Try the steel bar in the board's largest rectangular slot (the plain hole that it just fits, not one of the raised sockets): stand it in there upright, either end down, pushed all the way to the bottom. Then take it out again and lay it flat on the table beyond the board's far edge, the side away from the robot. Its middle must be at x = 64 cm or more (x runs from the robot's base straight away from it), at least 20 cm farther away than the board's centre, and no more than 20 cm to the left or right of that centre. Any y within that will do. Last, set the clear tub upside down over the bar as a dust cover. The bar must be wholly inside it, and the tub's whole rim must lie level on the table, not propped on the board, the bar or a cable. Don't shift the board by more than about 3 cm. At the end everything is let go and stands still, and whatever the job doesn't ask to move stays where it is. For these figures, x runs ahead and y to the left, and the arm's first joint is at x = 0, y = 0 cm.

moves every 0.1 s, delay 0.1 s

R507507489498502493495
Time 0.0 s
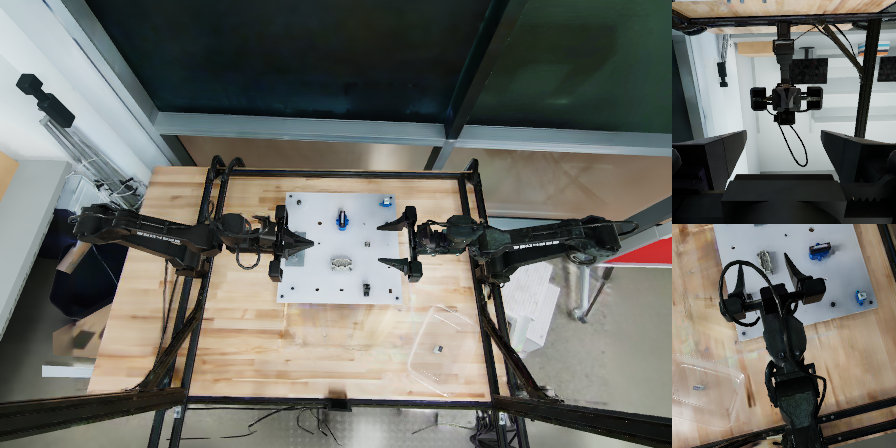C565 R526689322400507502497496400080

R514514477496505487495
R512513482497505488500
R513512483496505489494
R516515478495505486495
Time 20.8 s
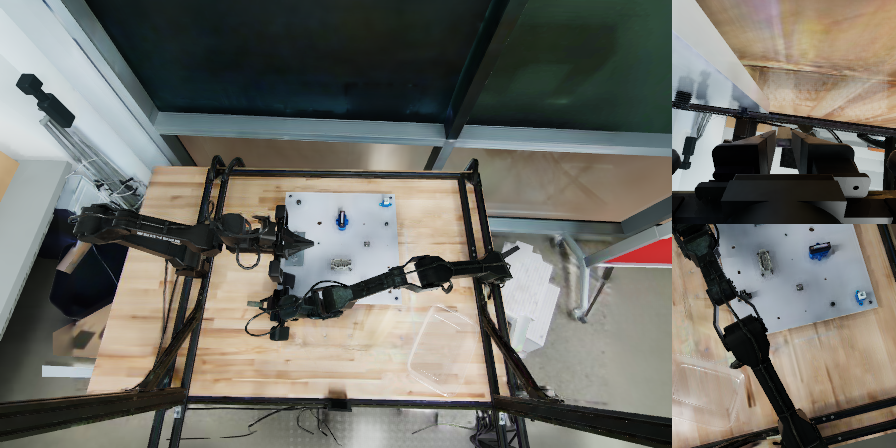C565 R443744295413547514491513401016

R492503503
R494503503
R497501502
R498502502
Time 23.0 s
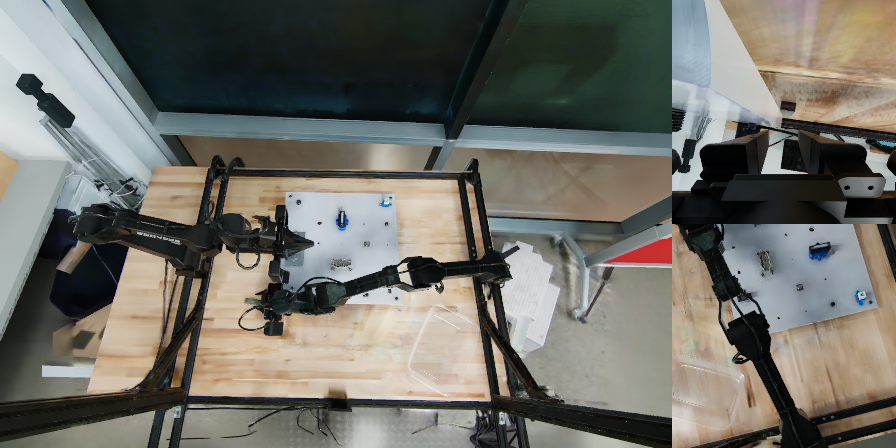C565 R442745298413548514492513401033

R535478486500498499507
R533481489502497498500
R531485491502496497500
R532488491503495497500
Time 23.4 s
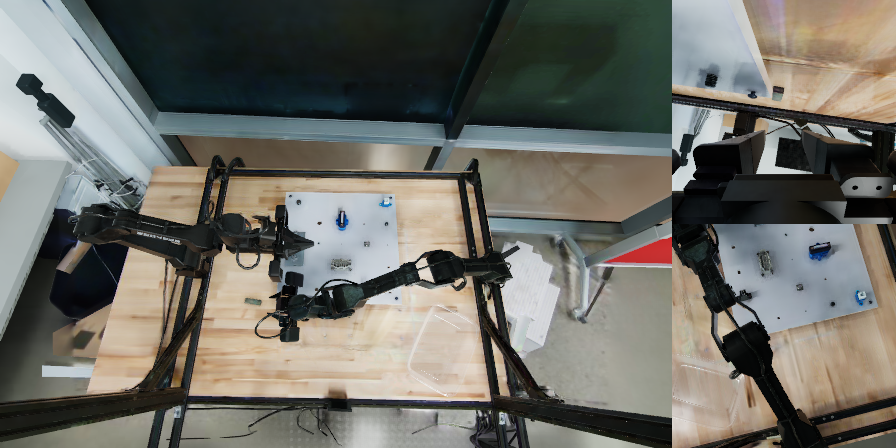C565 R455737292414549512496515401039

R533488490503494497500
R535489490504494496500
R522493494502496497500
R522494494502496497500
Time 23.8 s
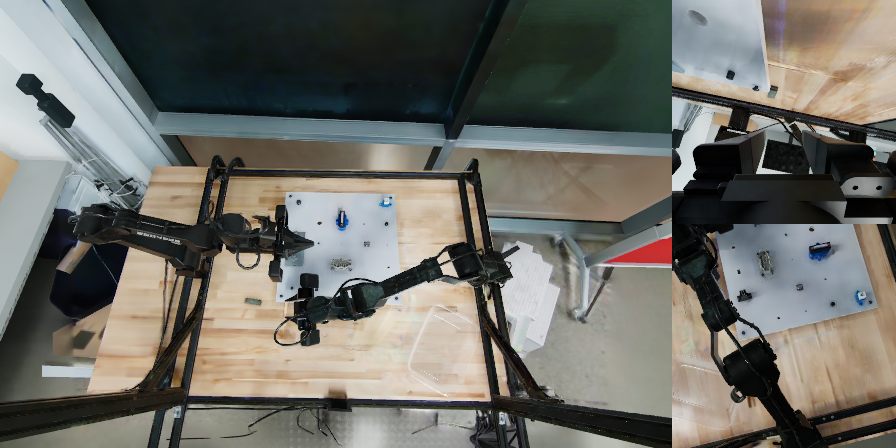C565 R467732288415552507504519402039

R529492493503495496500
R535490491504494495500
R522493493503496497500
R522494495503496495500
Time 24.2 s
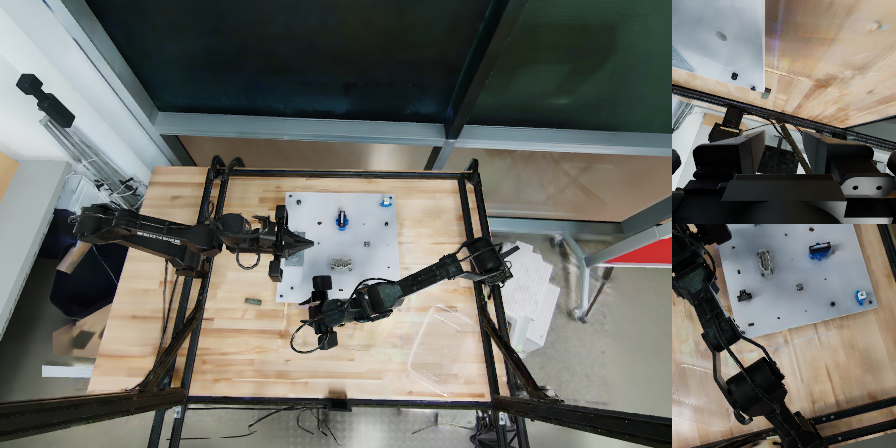C565 R478729285418557504511523403039

R529493494503495492500
R536491492504494491500
R523494494502496494500
R523494495503497492500
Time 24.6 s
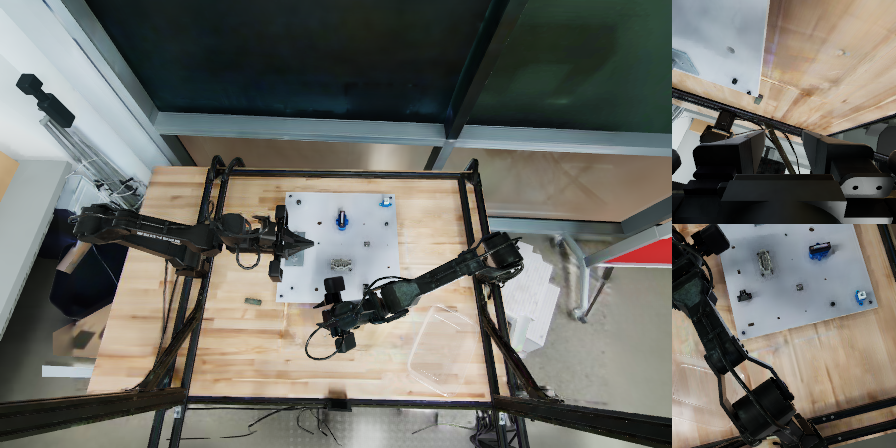C565 R488726283423564502519525405039

R529492496504496489500
R530492495504495489500
R530493495504496487500
R533492495505496484500
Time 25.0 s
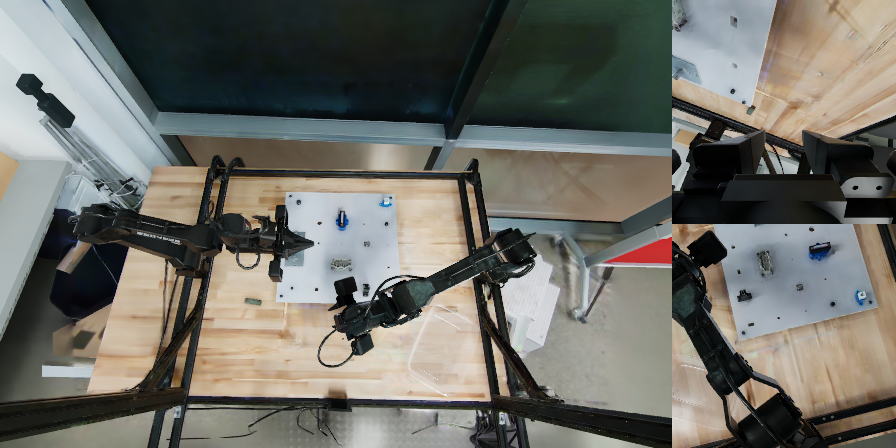C565 R499723281434575501529527408039

R523494497503497489500
R523494497503496489500
R530494497504496485500
R523494497504497489500
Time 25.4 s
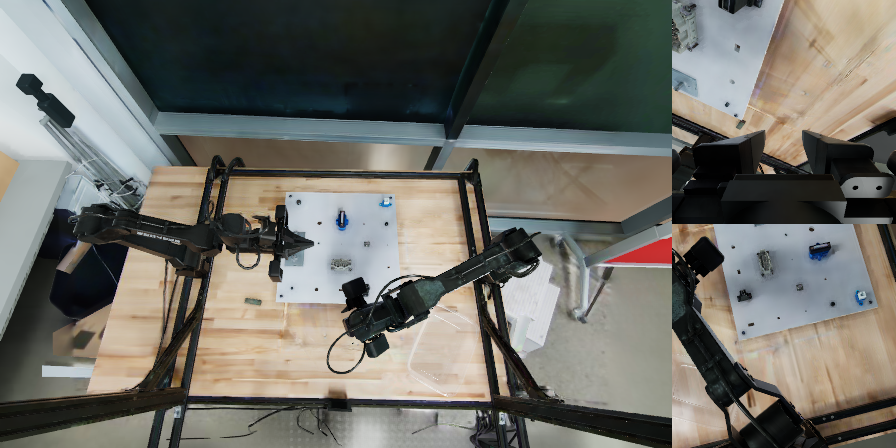C565 R509721280447585503537526411039

R524496497503496489500
R530495496503495485500
R523496498503496489500
R524499497502495488500
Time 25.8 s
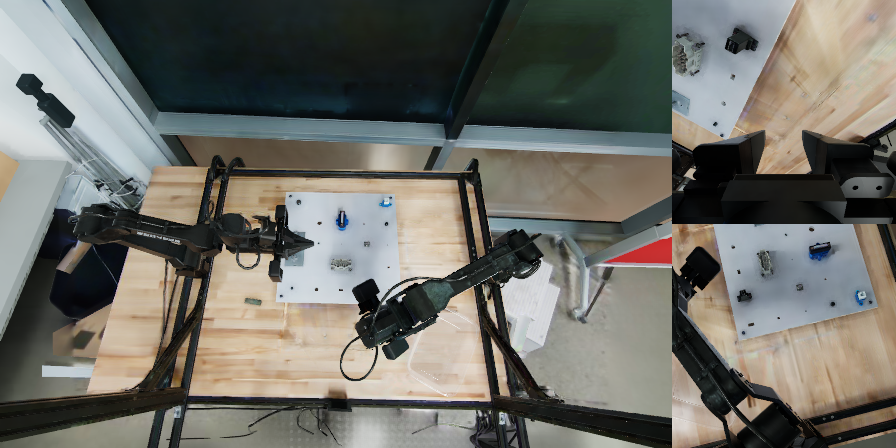C565 R521718278465594504548522415039

R530500496502492486500
R537501495501489483500
R537505494499488483500
R533508495497488485500
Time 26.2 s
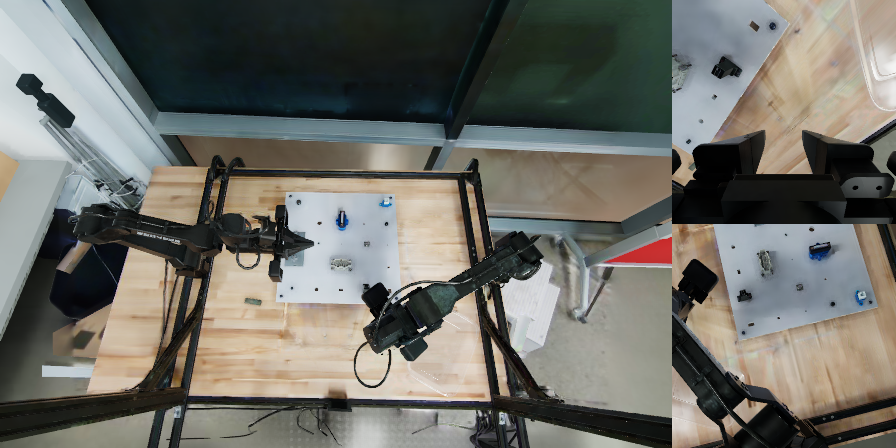C565 R533719276484599502561511422039

R532510495496487486500
R530513494494486486500
R529514494493485487500
R528514495493485488500
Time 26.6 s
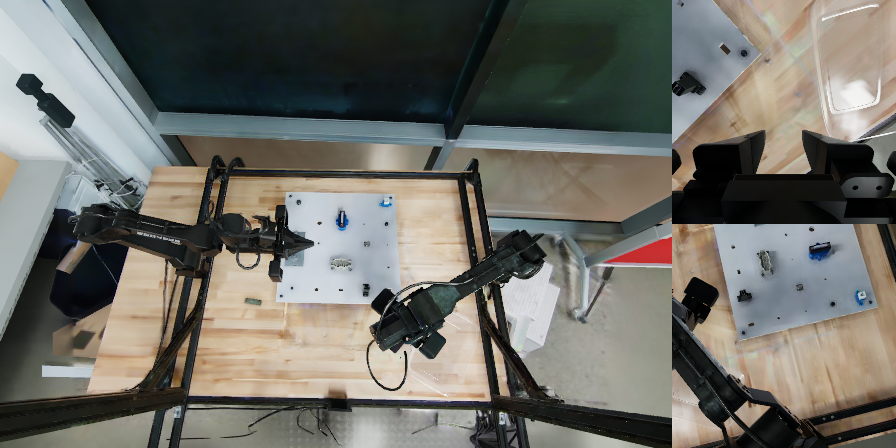C565 R545724274504600493576493435039

R525513496494487489500
R516508497496492492500
R511509498498495495500
R509511499498497497500
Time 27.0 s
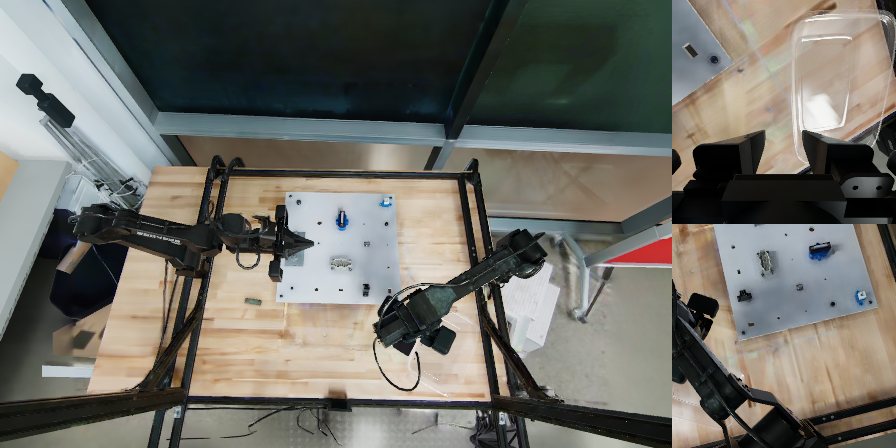C565 R553727273516598488582480446039

R509512499498497497500
R507508498498497498500
R506506499
R505506499500499499500
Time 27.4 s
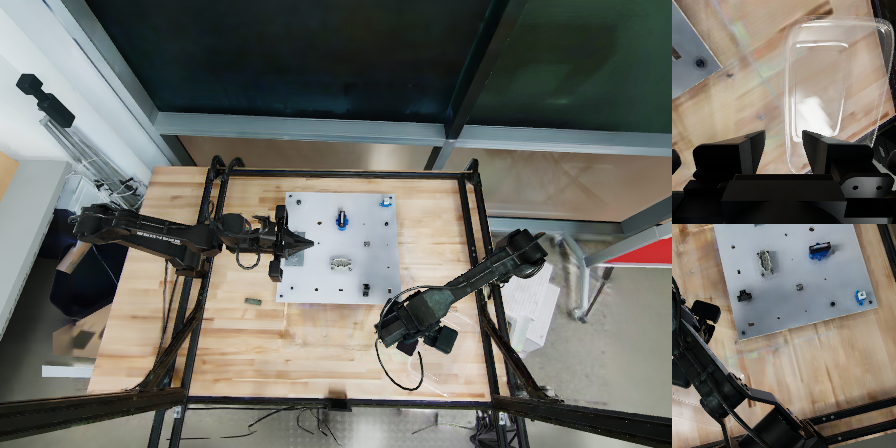C565 R556731273519597487583477449039

R504505499500499498500
R503504500
R504505500499499499500
R504505499
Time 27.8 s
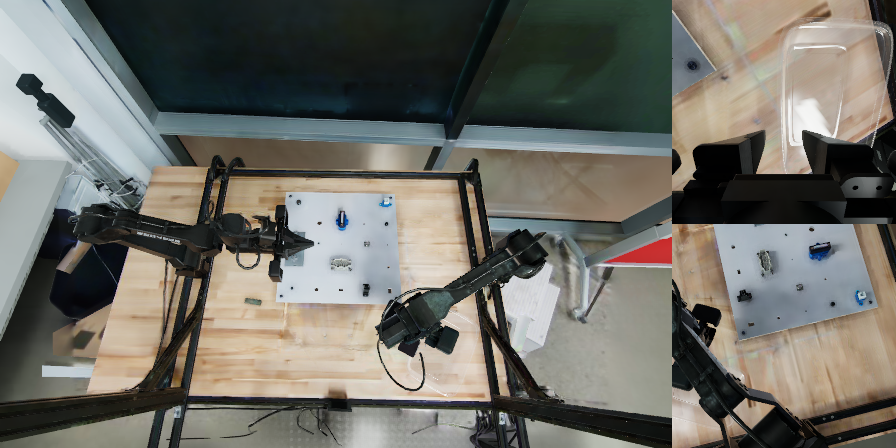C565 R557733273521597487583475450039

R502503500
hold
hold
hold
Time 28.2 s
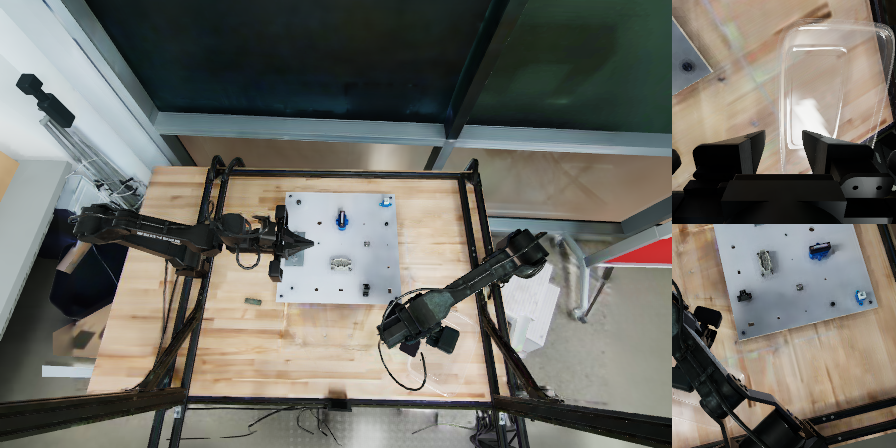C565 R558734273521597487584475451039

hold
R502507498
R503514497500499499500
R504516497
R502510498
R502508499500500500494
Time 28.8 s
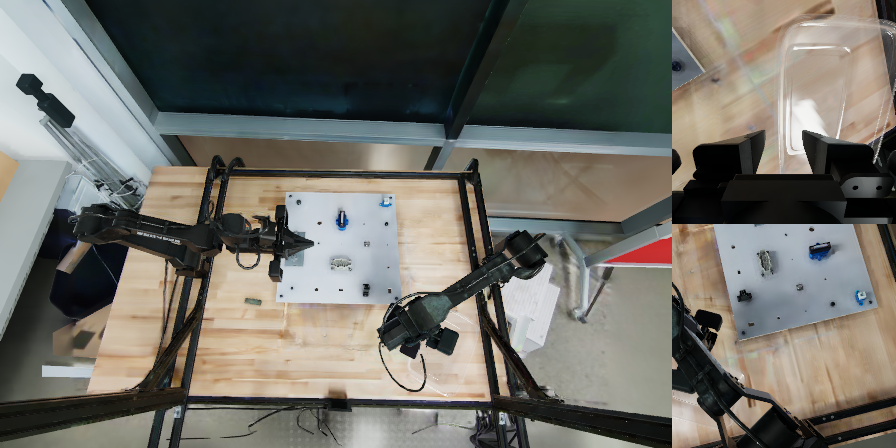C565 R559739272522597487584474452039

R501508499499500500494
R502508499
R501507499
R501506499
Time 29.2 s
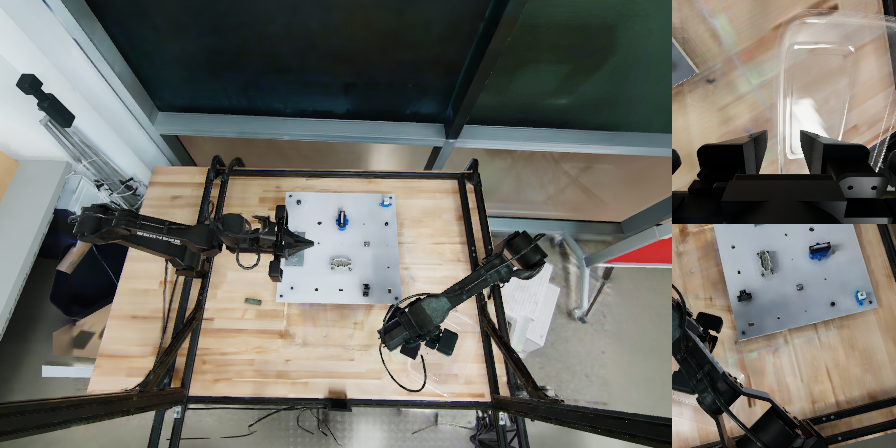C565 R559741271522597486584474452034

R502506500501501500492
R502506499500501500492
R501505500500500500495
R500503500500500500473
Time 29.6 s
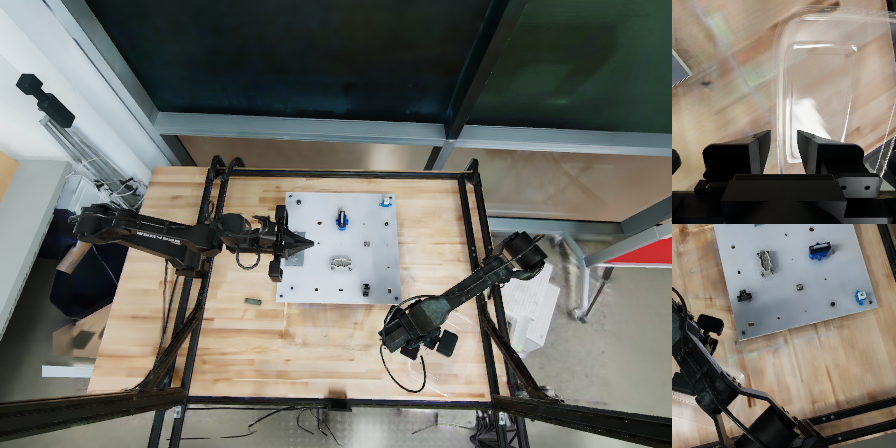C565 R560744271522597486583474451027

R500501500500500500473
R500500500500500500485
R500500500500500500494
R500501500501500500494
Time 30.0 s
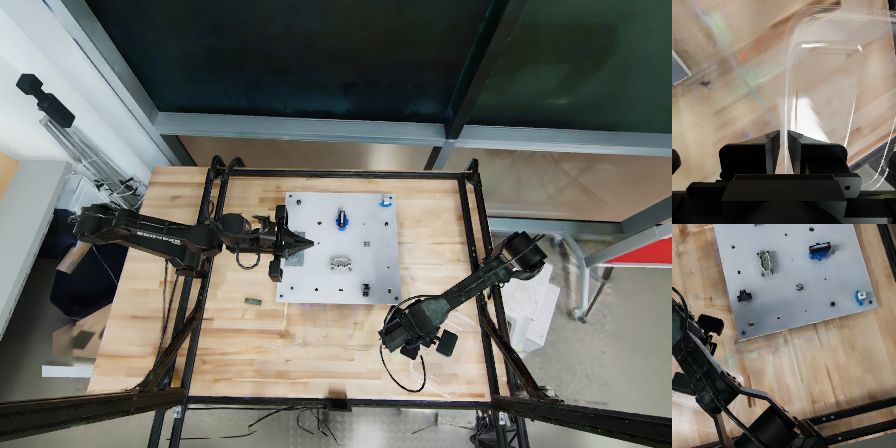C565 R560744271522596486583474452007

R500501500501500500494
hold
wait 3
R498486501501500503494
R497471502503500506494
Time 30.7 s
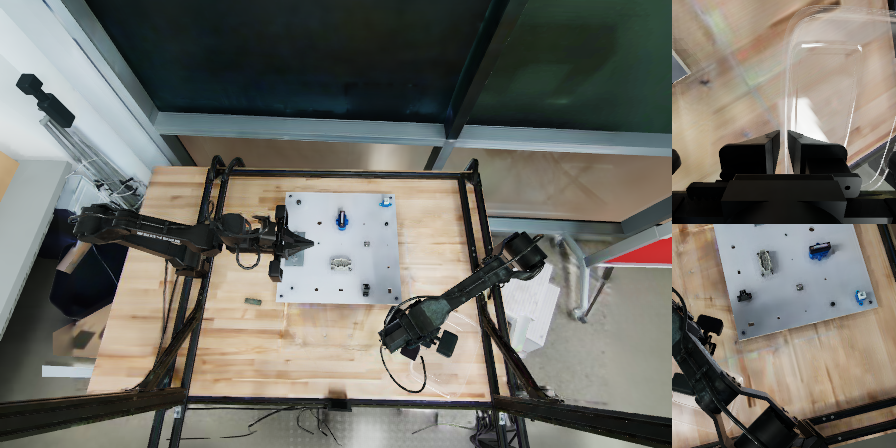C565 R560743271521597486584475452007

R491456501506500512494
R487449501508501516494
R491467500505501511494
R497488500501500503494
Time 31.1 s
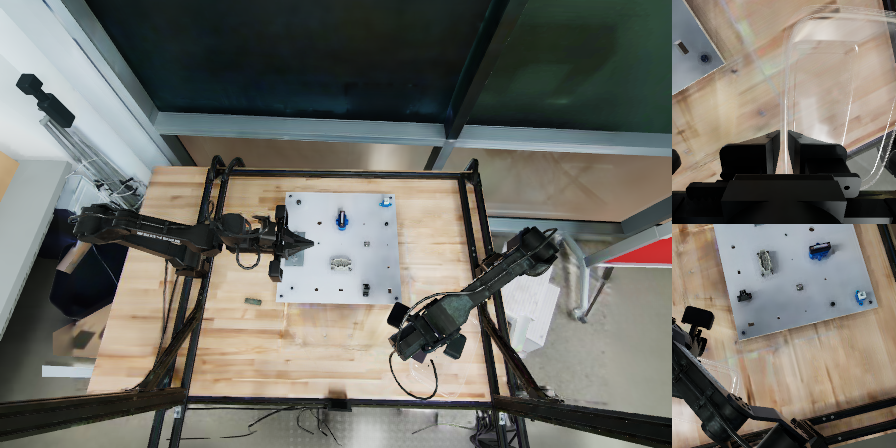C565 R556726271504600496586494449007

hold
hold
hold
hold
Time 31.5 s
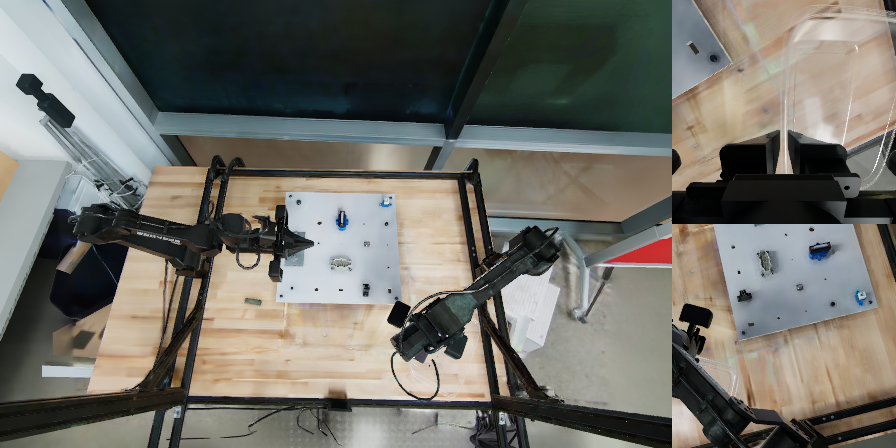C565 R556726271505600495586493450007

R494489500501494506494
R488479499503488511494
R485474499504485513494
R485473500504485513494
R486474500503485513494
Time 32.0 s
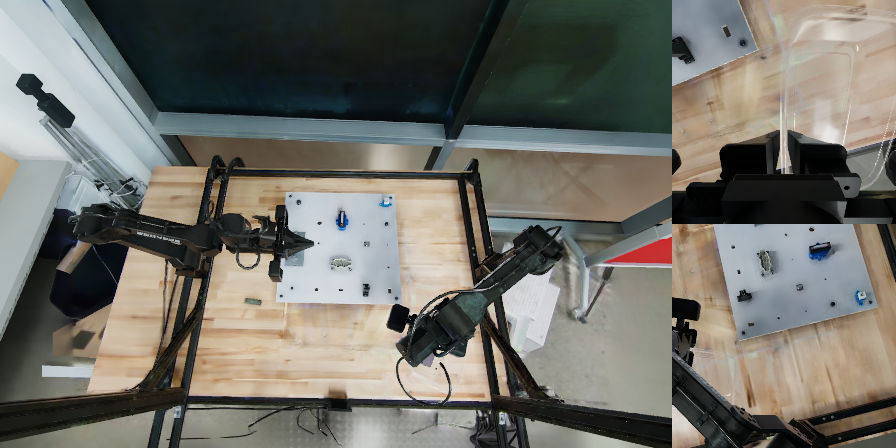C565 R552719271493600499593506464007

R486474500503485513494
R486474499504485513494
R485473499504485513494
R483476499503487515494
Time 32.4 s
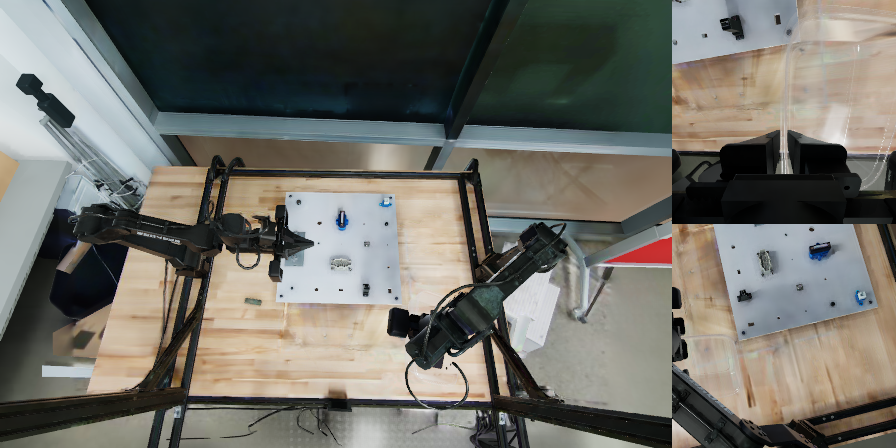C565 R546707270473596499596527488007

R480479498502488516494
R477483498500491517494
R476486498499492518494
R474489498499494519494
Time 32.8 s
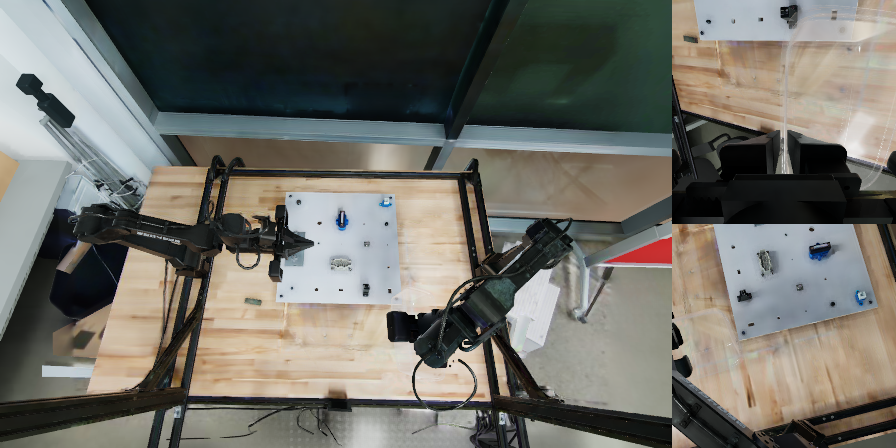C565 R538700270452587494588548501007

R474491497499495520494
R473491497498495520494
R474491498498495519494
R473492498498496519494
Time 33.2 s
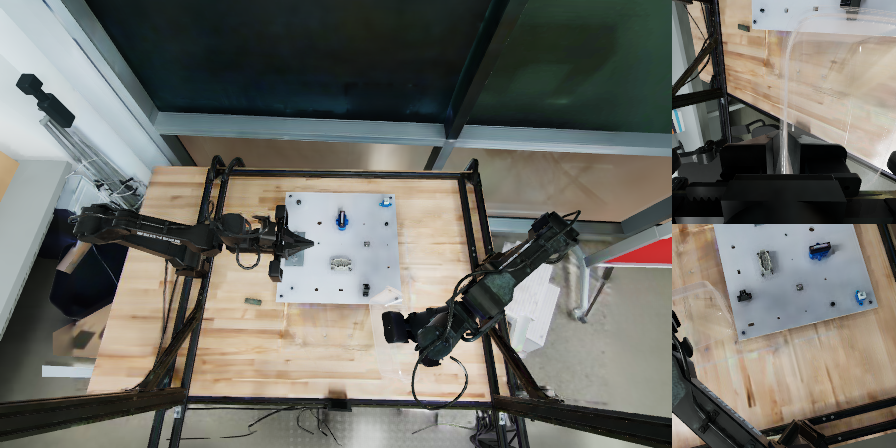C565 R527697269431571488571570506007

R472492497497496520494
R469494497497496520494
R468496497497497520494
R466499497497497519494
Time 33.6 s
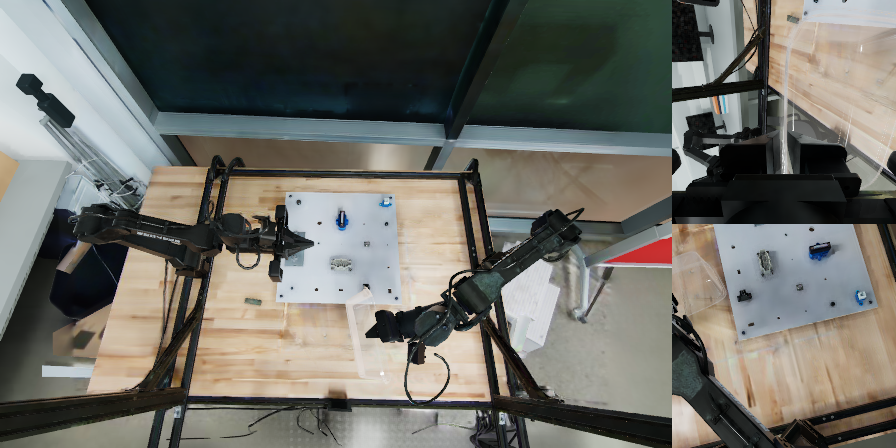C565 R515695268415549482549587506007

R464501498497498519494
R464503497497498519494
R463505497496499518494
R475504499497500512494
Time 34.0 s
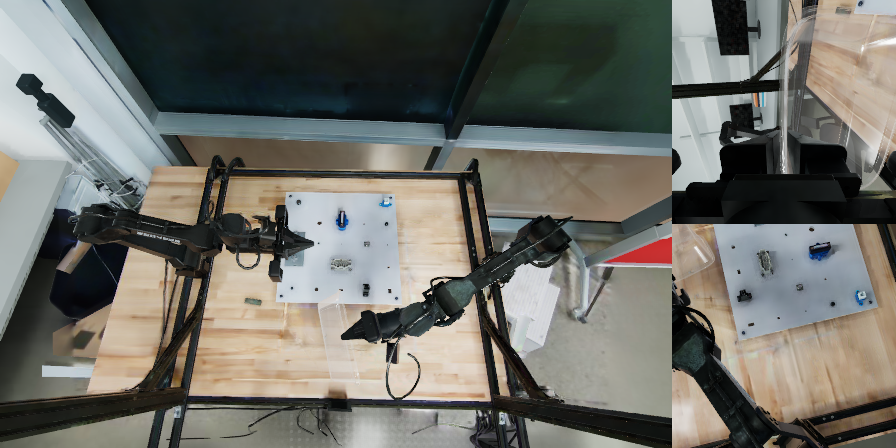C565 R500697266406524478524597503007

R475505499498500511494
R470506498497499514494
R472506499497499513494
R472506501497500511494
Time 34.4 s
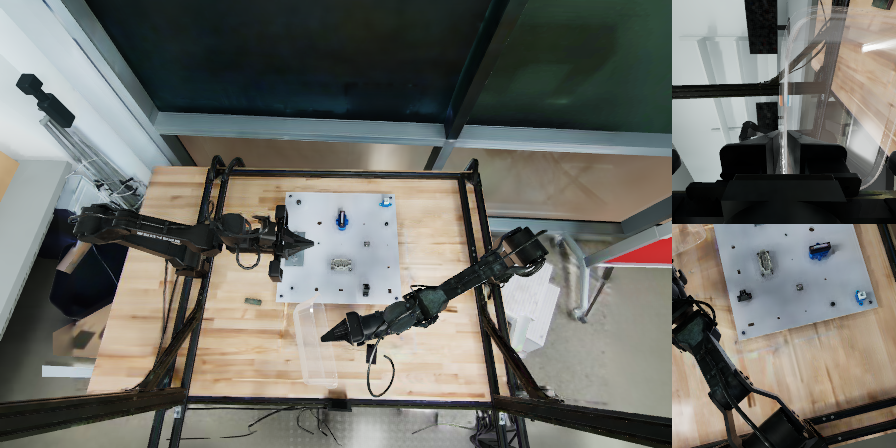C565 R489700266403507476508600499007

R468506500497500511494
R464507502498501512494
R464507503498501510494
R464507504498501508494
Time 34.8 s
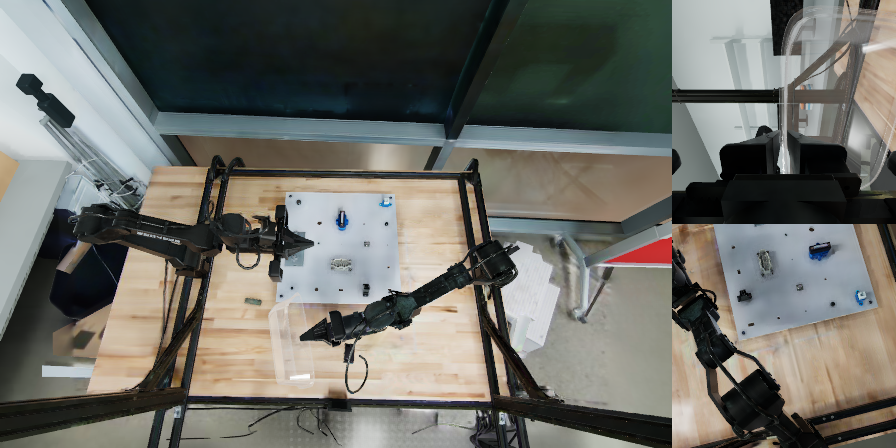C565 R476703267403492477493600496007

R464508506499501507494
R478504504499501505494
R478504505499501503494
R472506506499501503494
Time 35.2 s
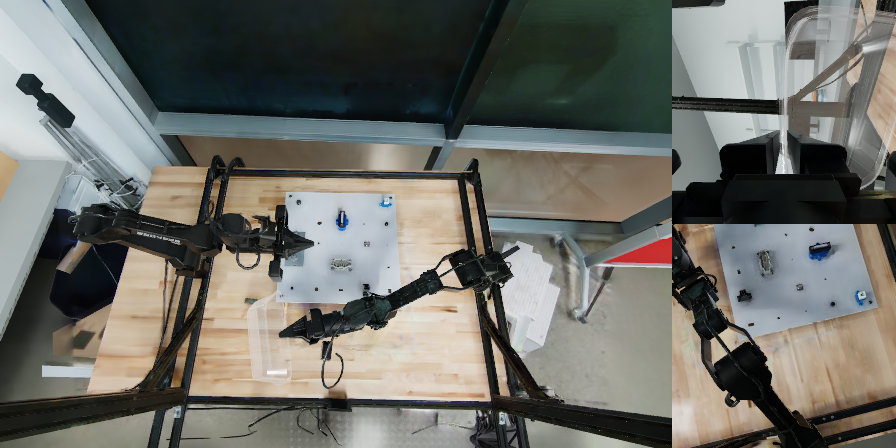C565 R465706268403485479486599495007

R465507510500502504494
R478506507
R478505506500501502494
R472507506499501502494
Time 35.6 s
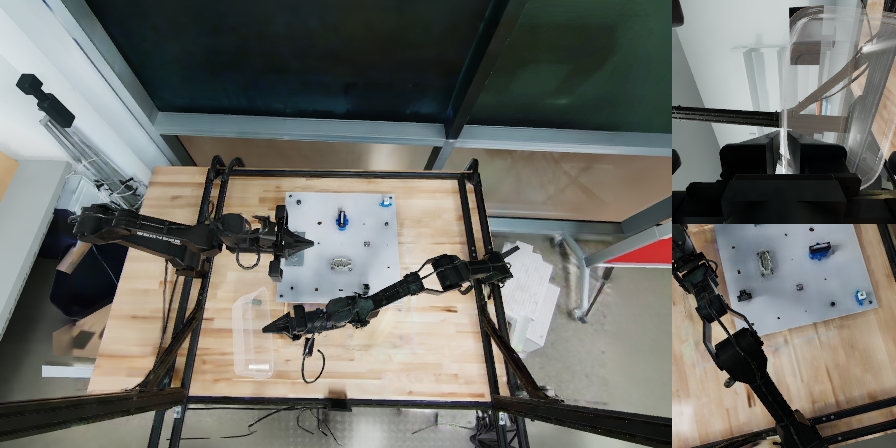C565 R454708271404482481482598495007

R465508510499502502494
R478505506
R484507506
R485512506500500501494
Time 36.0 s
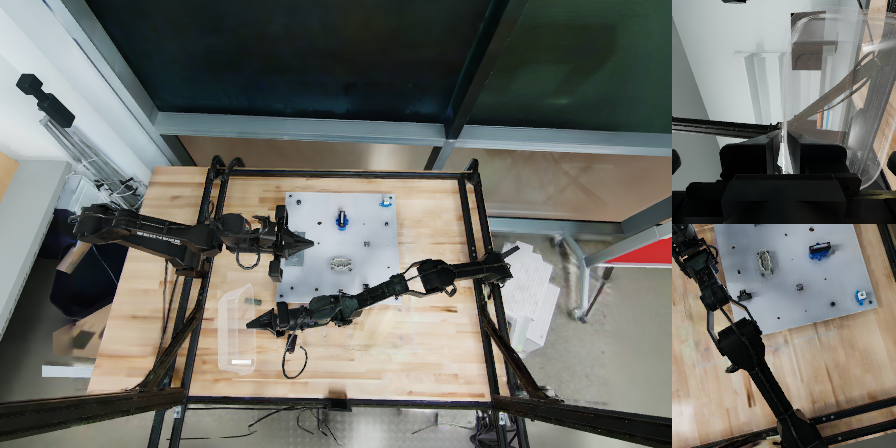C565 R444711275404480483481598495007

R484513508
R488509507
R492507506
R494508504
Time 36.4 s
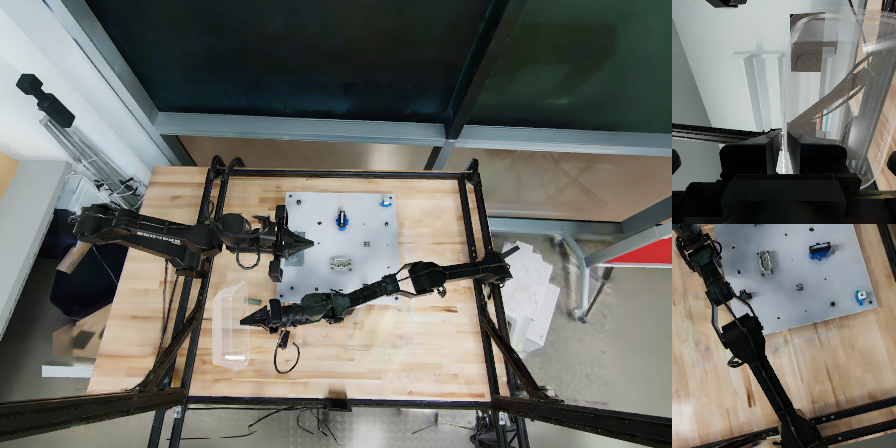C565 R439716278404479483480598495007

R495509504
R496506503
R497505503
R497504502
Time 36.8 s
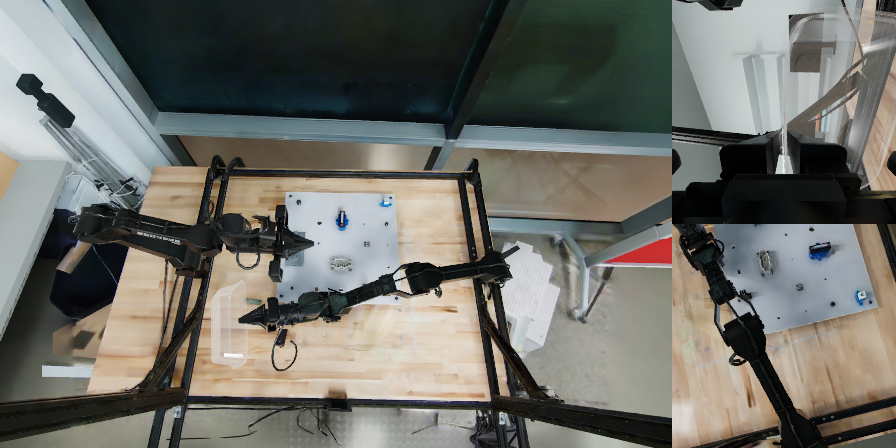C565 R437719279404479483480598495007

R497505502
R497505503
R498504503
hold
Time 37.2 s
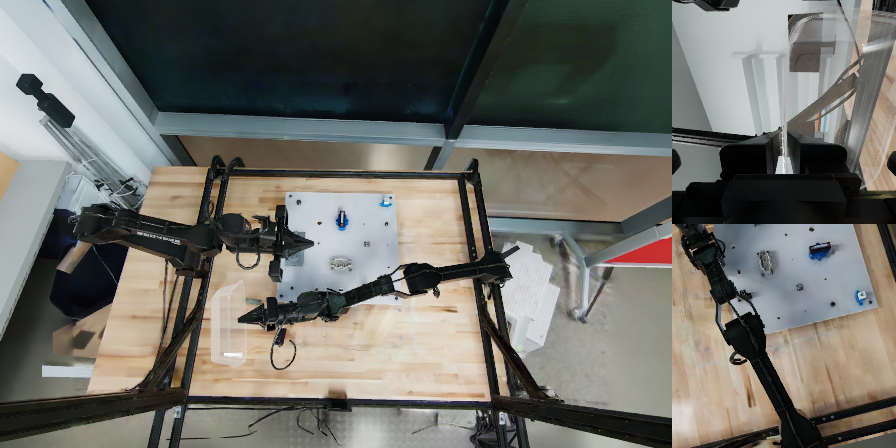C565 R436721280404479483480598495007

hold
hold
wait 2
R500506499501500498514
R499509499501500497500
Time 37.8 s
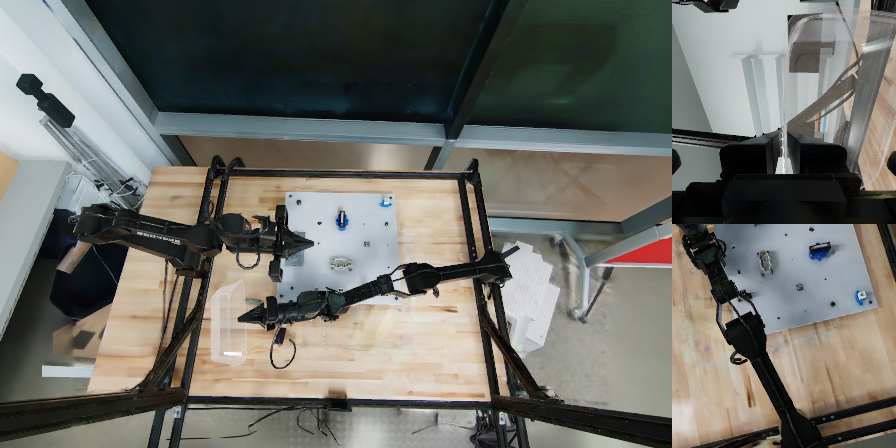C565 R436721280404480483481598495008

R500513500501500493507
R501513500502500489500
R502514501503501487509
R502513502502501488510
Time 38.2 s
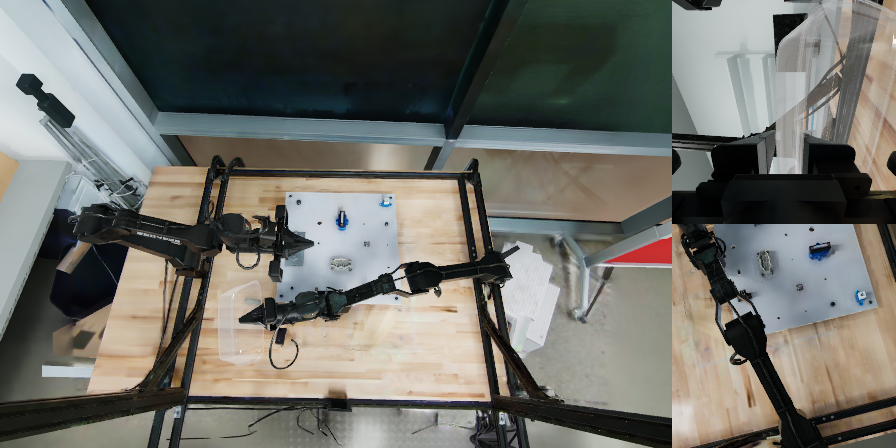C565 R437725280402492482492600497020

R501513501501500492507
R501508501501500493515
R502509500502500492514
R503509501502500492509
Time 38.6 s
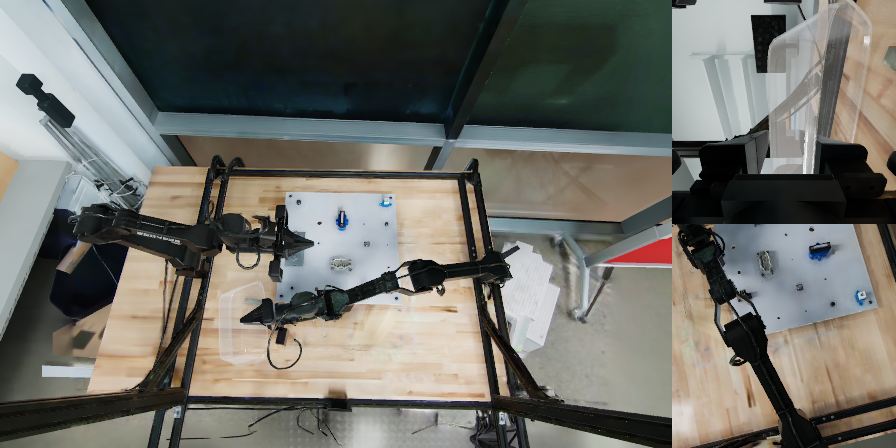C565 R438730280402504483505600499039

R502505502501500495500
R501504502501500494516
R502505501501500492516
R502505501501500492510
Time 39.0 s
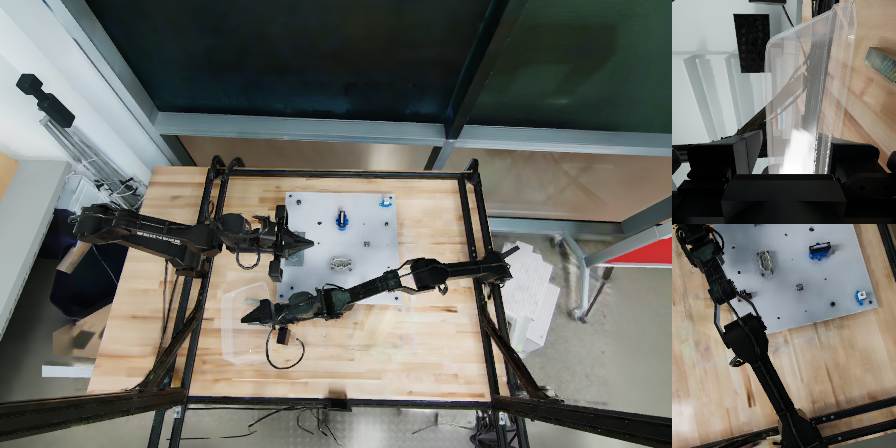C565 R439731280402513482514599500055

R501504501501500496500
R500502501
hold
hold
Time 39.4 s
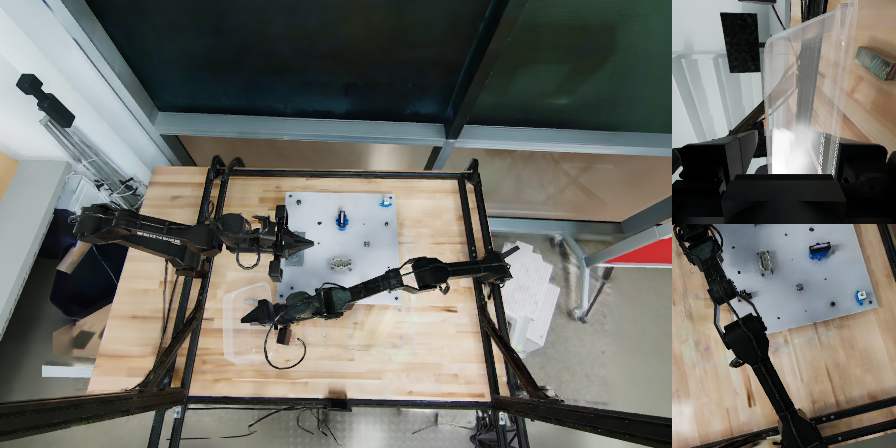C565 R439732280403517482517599501056

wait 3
R502506500502500492516
R505511501503500484516
R510513501503500481517
R512511500503500484509
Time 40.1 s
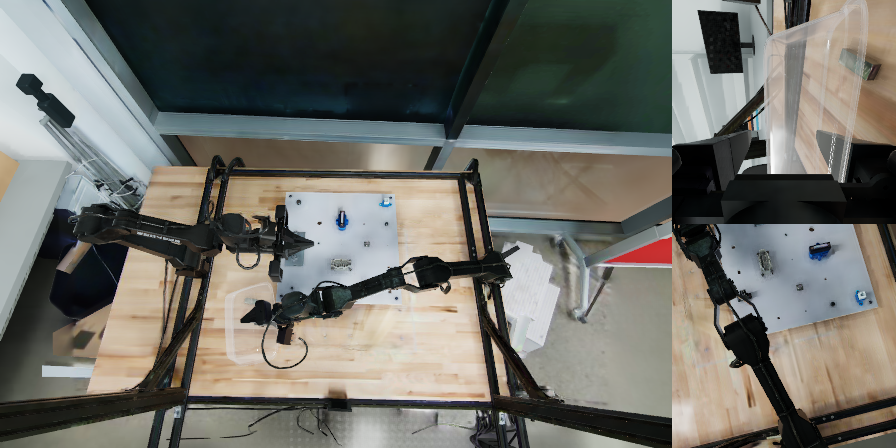C565 R441735281407534483533594504074

R508507500502500490505
R508505501501501493500
R509503500501500495500
R509504499501500495500
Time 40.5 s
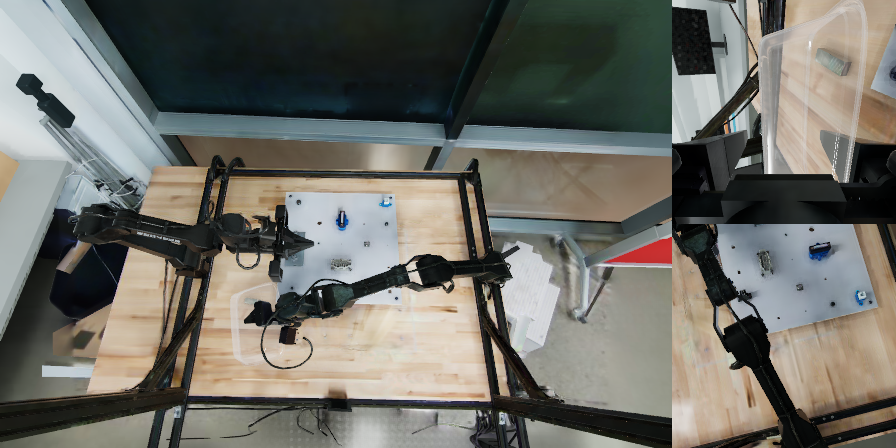C565 R445737281412545484544589506079

R507504499500500496500
R506502500
R506501500
R506501501
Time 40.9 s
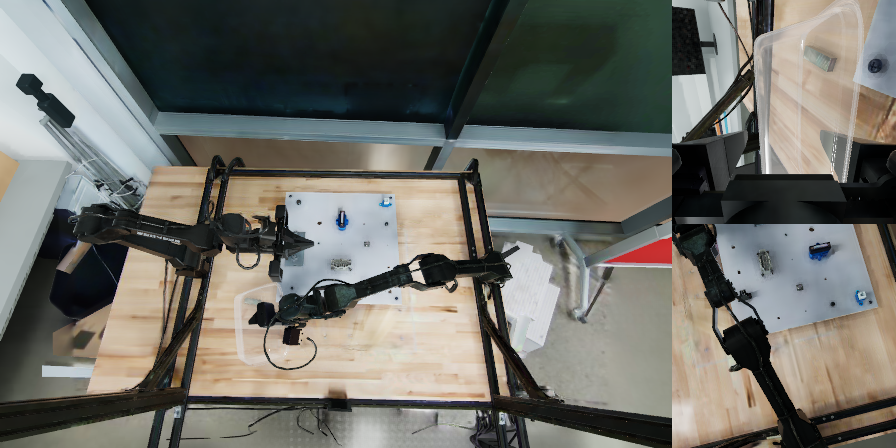C565 R447738280414548484548588506079

R506501500
R504500500
hold
hold
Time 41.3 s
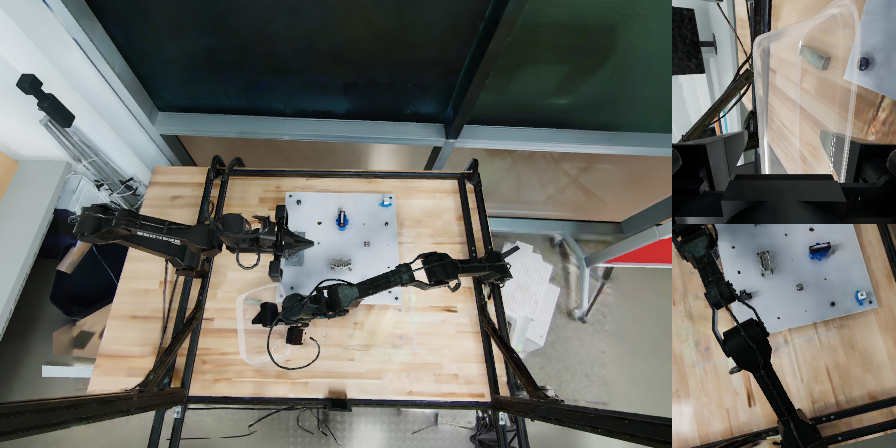C565 R449738280414548484548588506079

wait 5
R497499500501500496500
R494499500502500492500
R495497500501500494500
R501499500501500495500
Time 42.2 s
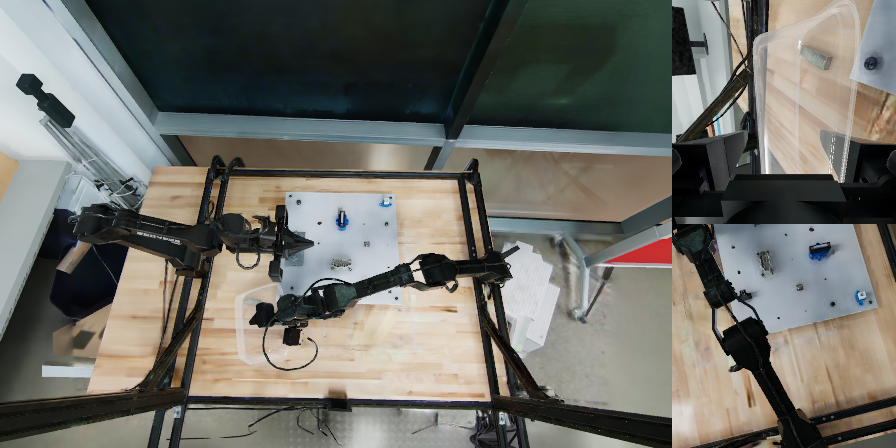C565 R447737280417554485553584507079

R505501501501500494500
R504499501501500495500
R504499500501500496500
R505501500501500496500
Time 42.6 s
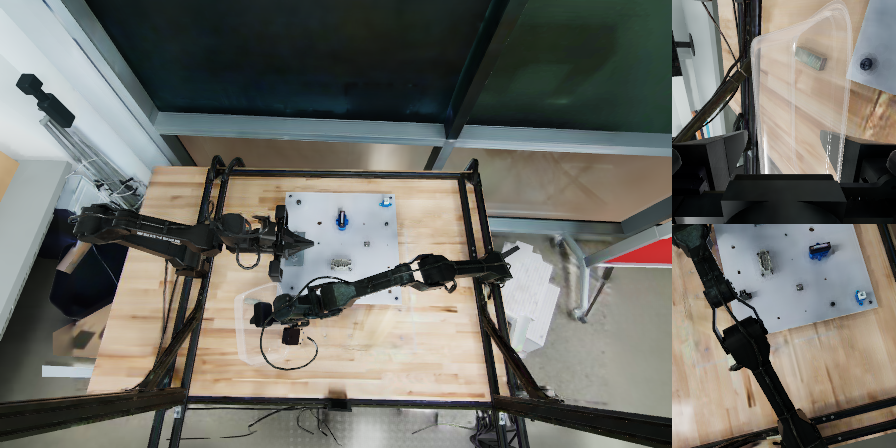C565 R449737281421559486559580508079

R503501500
hold
hold
hold
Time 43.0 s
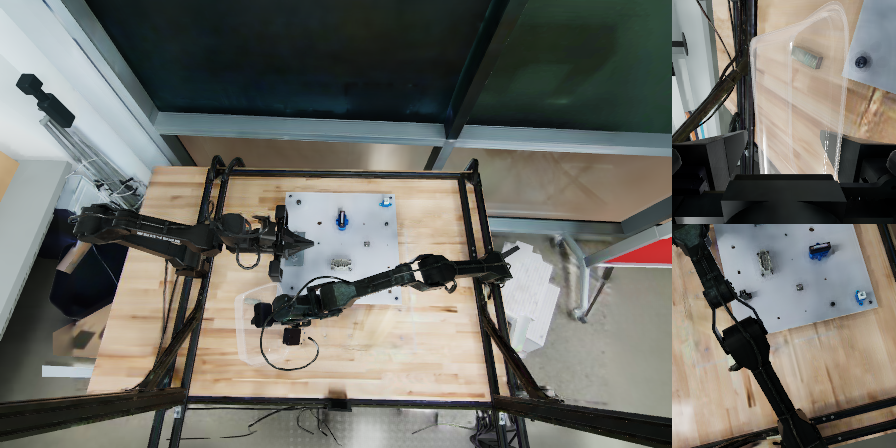C565 R450737281422561486561579509079

hold
R507500501
R514500503500500499500
R515500503
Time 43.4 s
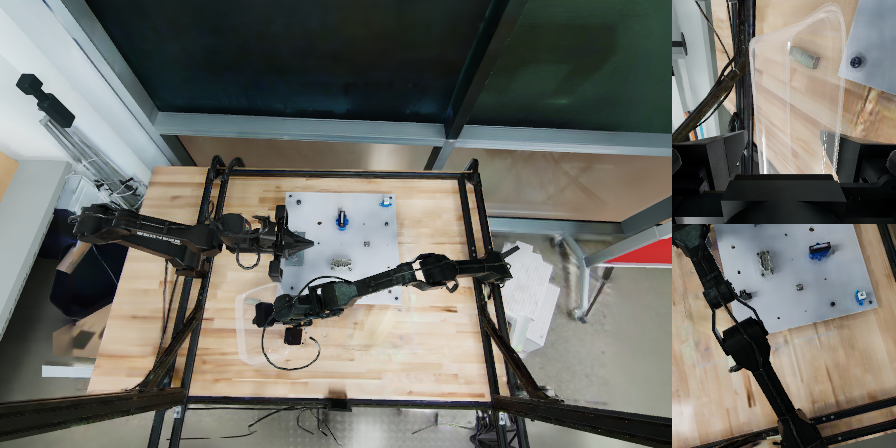C565 R452737281423562486561579509079

R512497503
R509498501
R506498500
R501500500500500501500
